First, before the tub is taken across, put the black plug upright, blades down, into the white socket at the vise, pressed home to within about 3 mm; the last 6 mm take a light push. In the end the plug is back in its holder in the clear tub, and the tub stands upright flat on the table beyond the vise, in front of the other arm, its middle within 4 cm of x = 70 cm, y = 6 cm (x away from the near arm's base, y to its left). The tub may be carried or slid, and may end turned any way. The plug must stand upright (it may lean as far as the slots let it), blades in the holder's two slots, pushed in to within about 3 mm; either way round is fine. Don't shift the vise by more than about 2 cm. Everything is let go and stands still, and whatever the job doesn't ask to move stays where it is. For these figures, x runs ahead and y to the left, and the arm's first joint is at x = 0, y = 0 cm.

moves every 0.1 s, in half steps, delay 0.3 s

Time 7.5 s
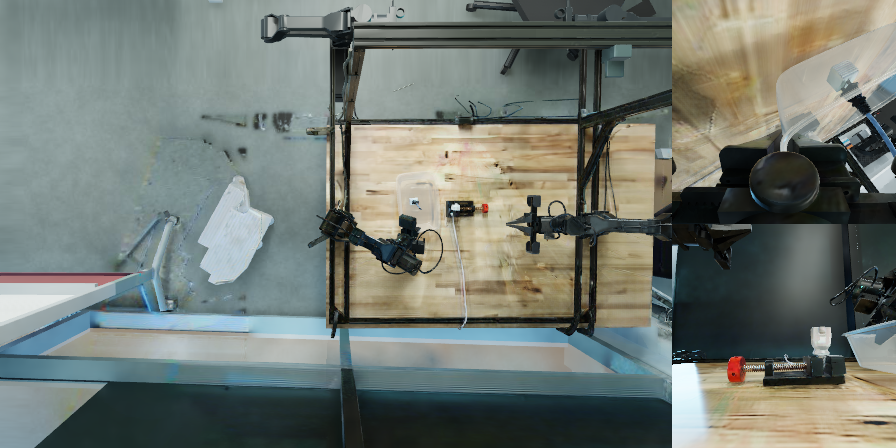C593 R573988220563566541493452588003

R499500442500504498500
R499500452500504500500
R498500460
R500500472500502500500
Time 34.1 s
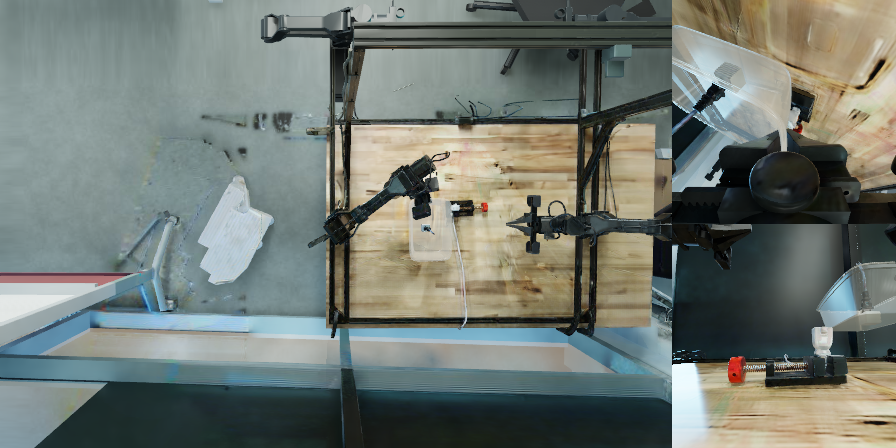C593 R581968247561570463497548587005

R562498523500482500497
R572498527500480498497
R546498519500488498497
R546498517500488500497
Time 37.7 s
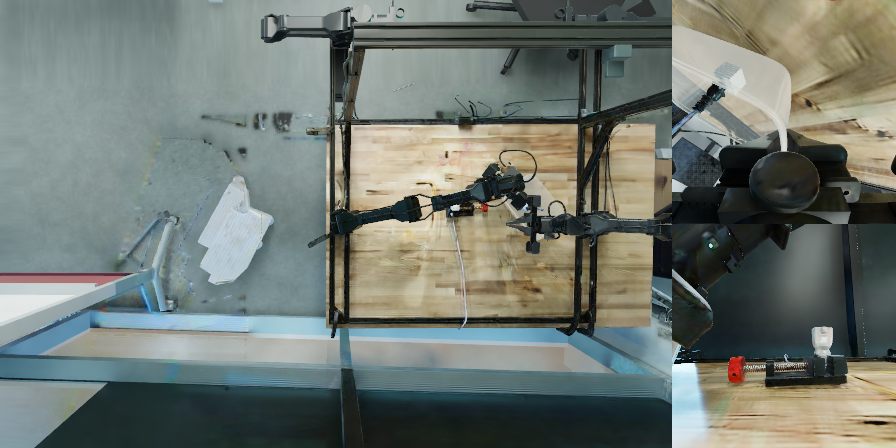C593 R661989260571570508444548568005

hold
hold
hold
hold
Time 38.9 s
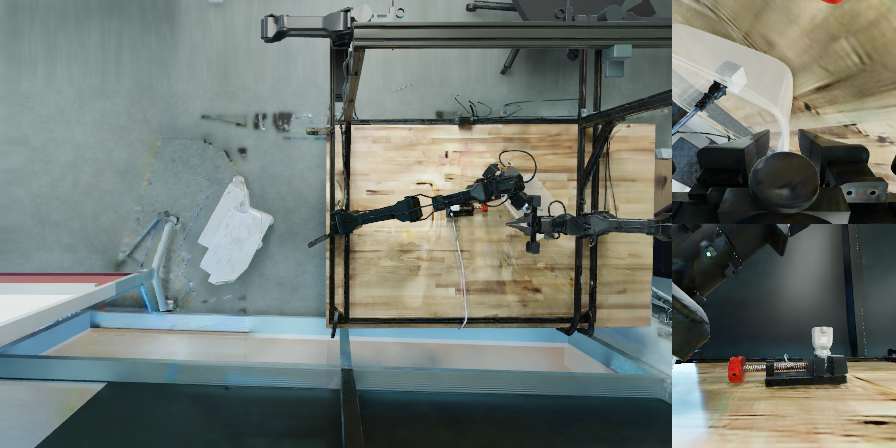C593 R661990260571570509444548567033

hold
R492480508
R486462516
R470448520
R458446518
R464466512
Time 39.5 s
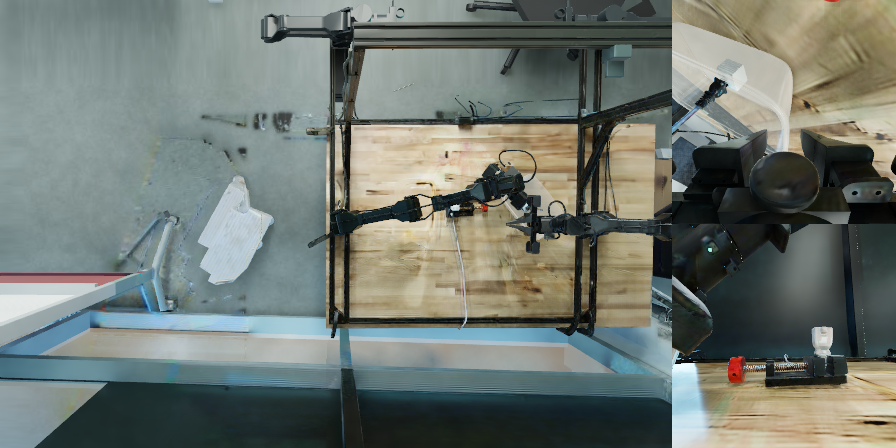C593 R661988261571570509443548567036

R478484504
R486496500
R490496500
R490494502
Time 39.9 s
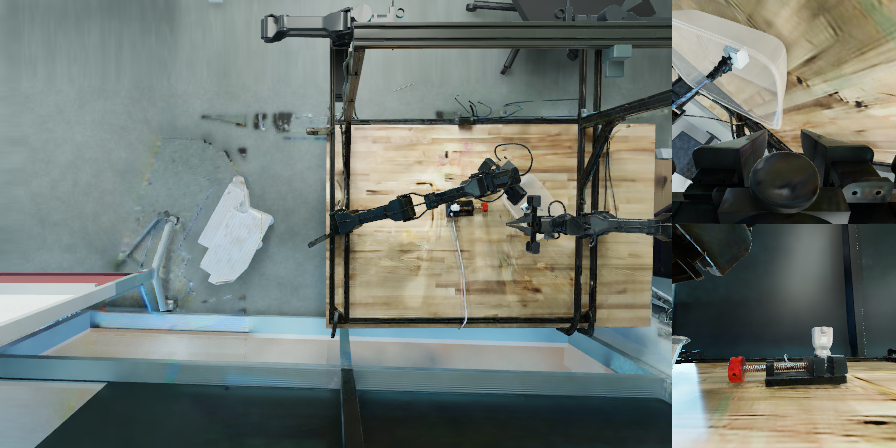C593 R654979264571570509443549567036

R488496502
R488496500
R494496500
hold
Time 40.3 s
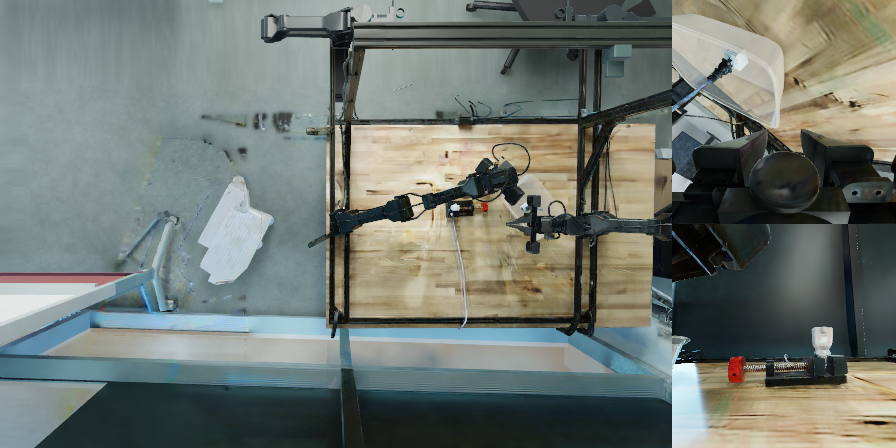C593 R652979264571570509443548567036

hold
hold
hold
hold
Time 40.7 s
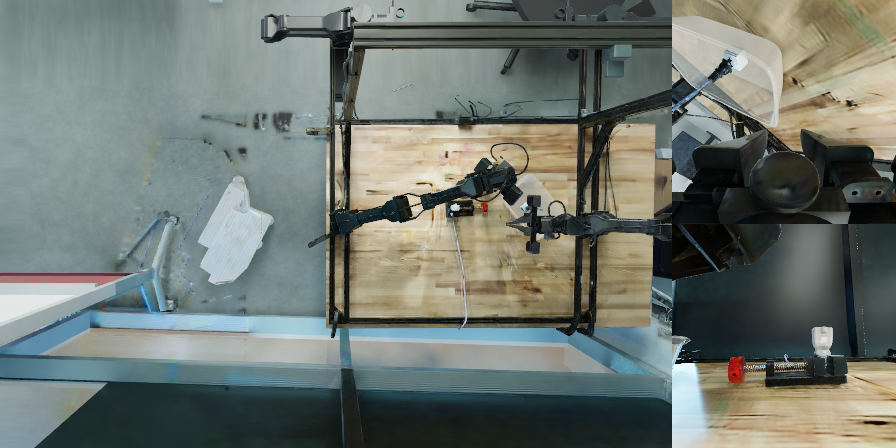C593 R651978264571570509443549567036

hold
hold
hold
hold
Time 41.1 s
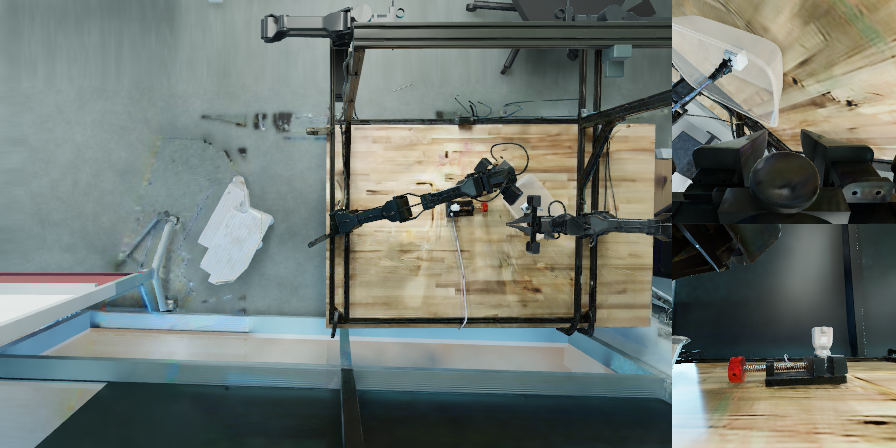C593 R651978264571570509444549567036

hold
hold
hold
hold
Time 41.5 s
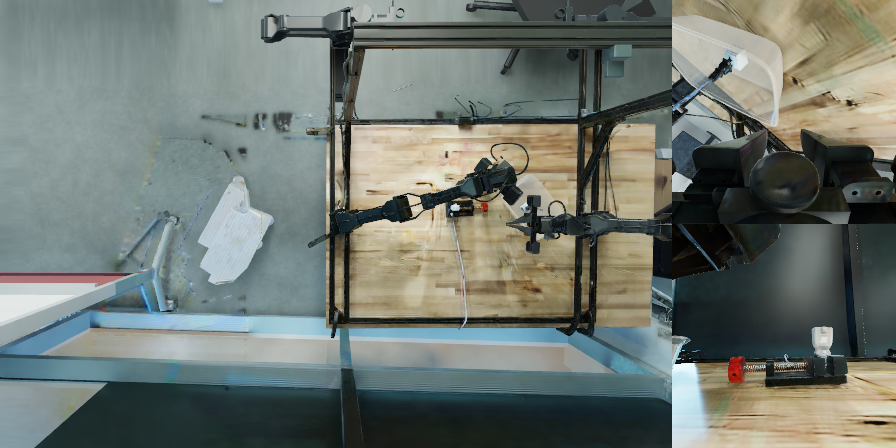C593 R651978264571570509444549567036

hold
hold
hold
hold
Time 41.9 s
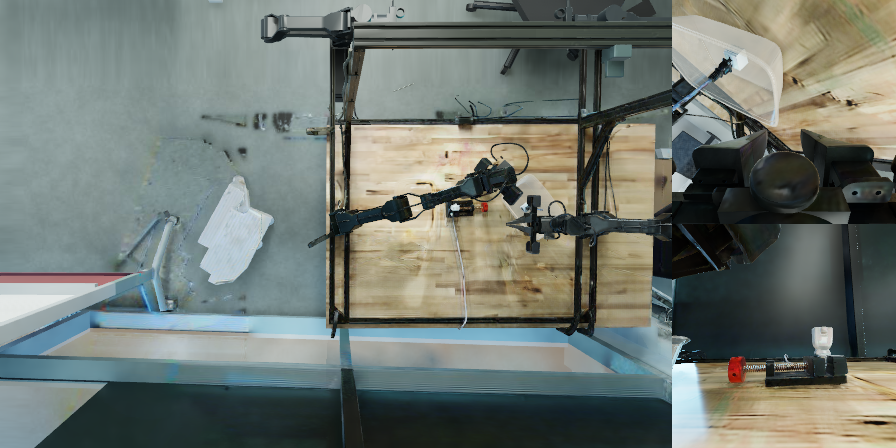C593 R651978264571570509444549567036

done
